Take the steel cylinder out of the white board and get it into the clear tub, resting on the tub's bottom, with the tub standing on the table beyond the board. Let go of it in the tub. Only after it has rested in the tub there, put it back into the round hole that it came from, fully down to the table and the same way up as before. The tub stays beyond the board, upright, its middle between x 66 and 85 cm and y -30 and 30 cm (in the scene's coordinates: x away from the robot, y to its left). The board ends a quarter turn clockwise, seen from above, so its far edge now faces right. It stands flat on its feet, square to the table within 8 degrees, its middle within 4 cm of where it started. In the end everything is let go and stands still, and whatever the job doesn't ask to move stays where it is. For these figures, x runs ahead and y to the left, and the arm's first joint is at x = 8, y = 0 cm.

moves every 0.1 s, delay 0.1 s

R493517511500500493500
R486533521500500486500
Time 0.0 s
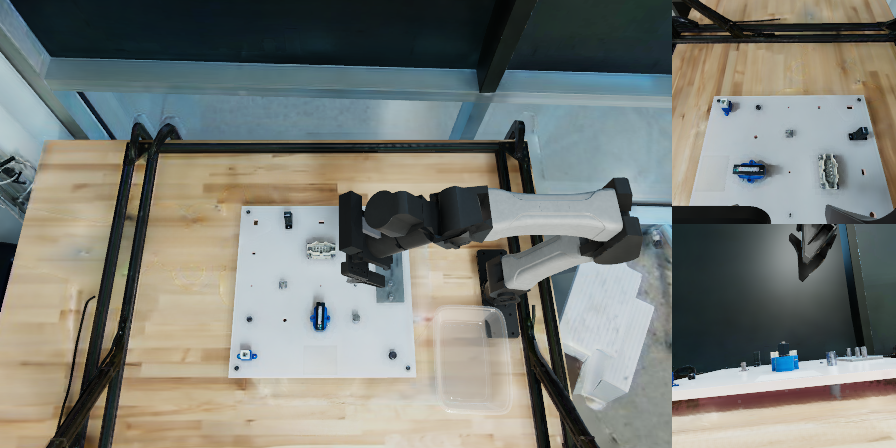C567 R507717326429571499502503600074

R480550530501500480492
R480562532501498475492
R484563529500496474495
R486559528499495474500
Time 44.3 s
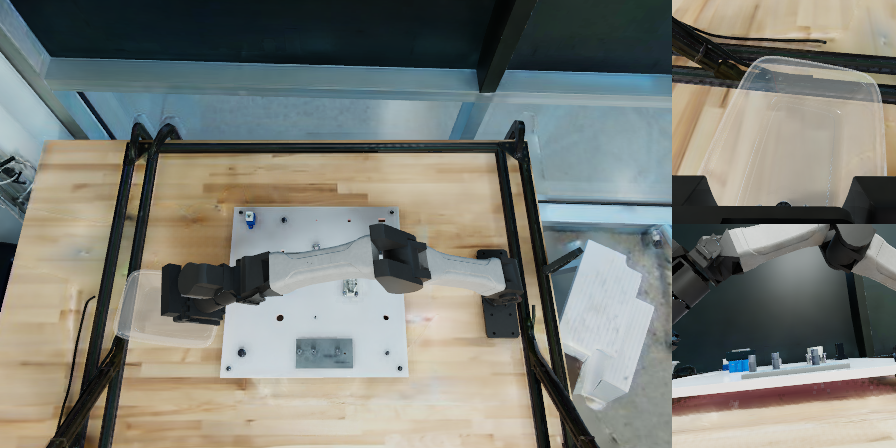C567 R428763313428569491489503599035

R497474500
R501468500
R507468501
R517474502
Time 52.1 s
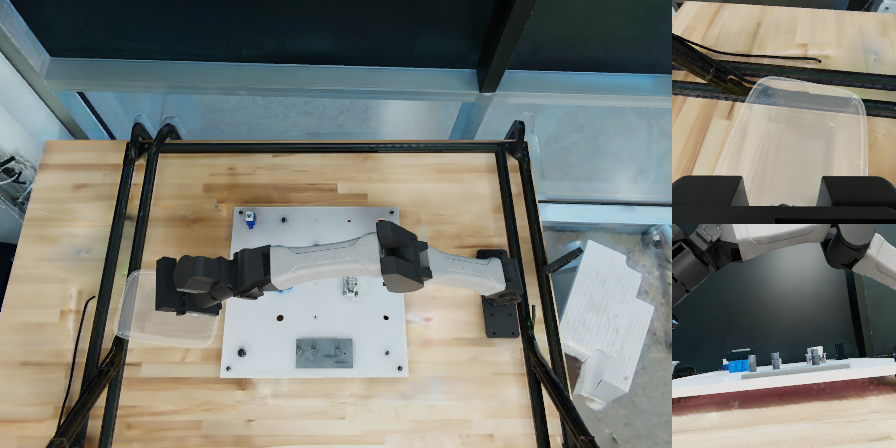C567 R427750314426566490489502599013

R520454501
R525457502
R535459501
R543454502
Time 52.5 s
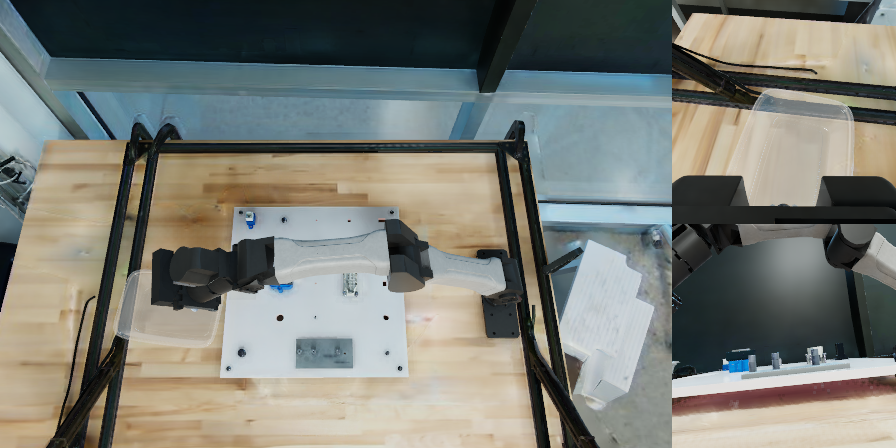C567 R432746314430571491489503599013

R548453501500501504490
R539450500500501509490
R522454498500501512490
R520465495500500507490
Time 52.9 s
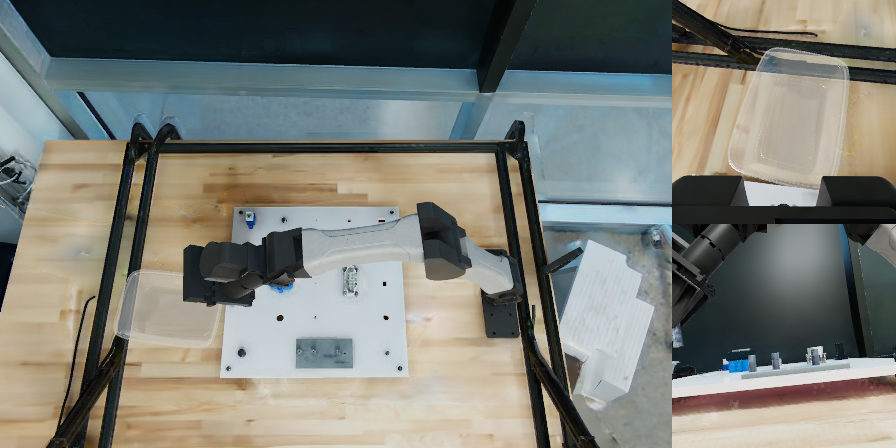C567 R450741315435576491489503599013

R524477493501500502490
R533487494501501496490
R537497496502501494490
R538503498502502494490
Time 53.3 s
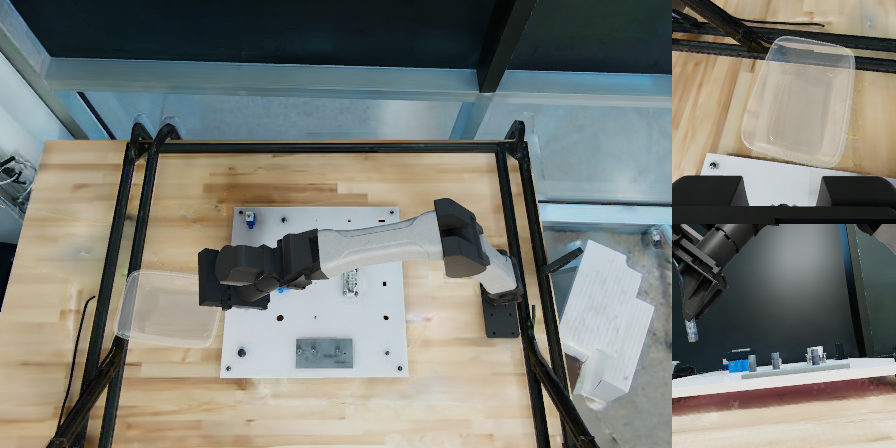C567 R457743312439578490488504599013

R537507500503502494490
R526500501502502497490
R516497501502502500490
R510494501501502503490
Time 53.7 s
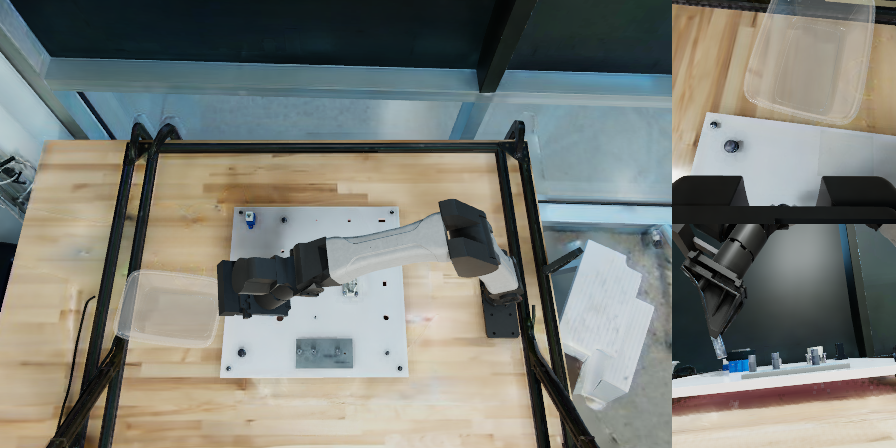C567 R467751311447585491489504599013

R508494501501502504490
R504491501501501506490
R498487500501501507490
R496483500501501508490
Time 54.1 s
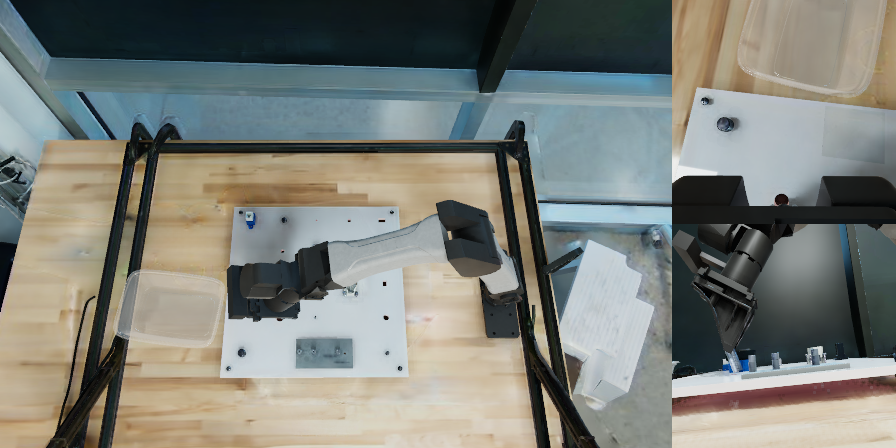C567 R472757312452587491489504599013

R496483500501501508490
R497486500501501508490
R499488500501501507490
R499491500501501506490
